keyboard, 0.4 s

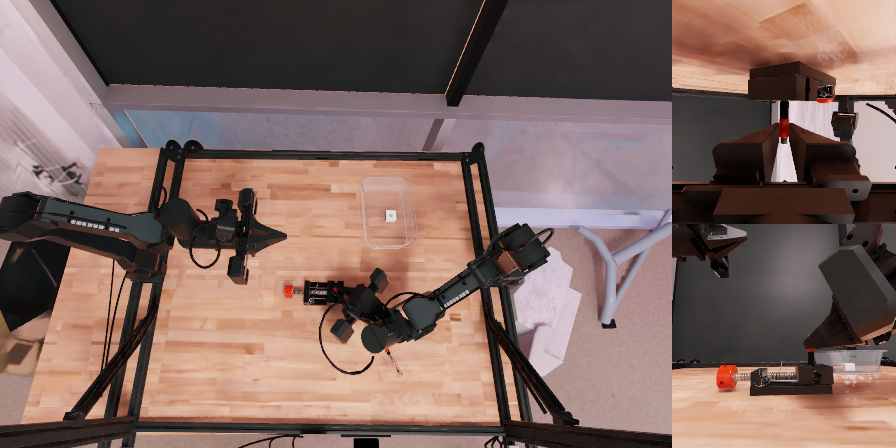R 47 953 247, -73 37 57, -60 3 -80, 9. Camera 1017, 4 91 41, 100 -5 0

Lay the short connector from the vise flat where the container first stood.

> d1 r11 x9
